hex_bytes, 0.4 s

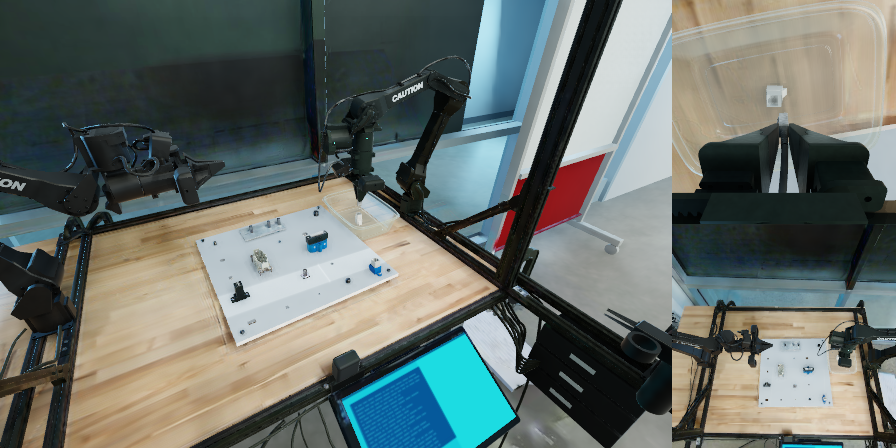R 68 439 839, -1 100 -2, 33 -1 -94, 8. Camera 536, 0 53 85, 100 0 0

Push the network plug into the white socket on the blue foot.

77EA3A72875C796780FFF
